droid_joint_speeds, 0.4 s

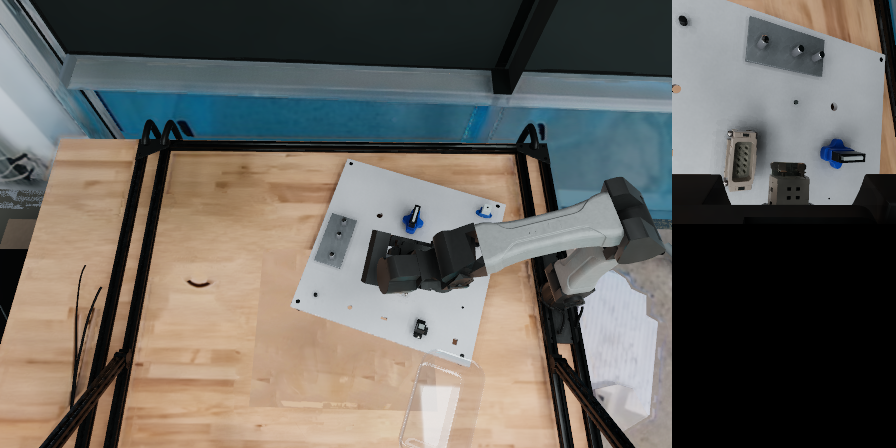R joints 9 95 75 -58 29 14, 306 -26 126, 26 -45 -85, -20 -89 41, 32. Camera 462 311 1037, 1 -42 -91, -100 -2 0

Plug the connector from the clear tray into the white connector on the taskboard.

[-0.01, 0.00, 0.00, 0.00, -0.01, 0.00, 1.00]
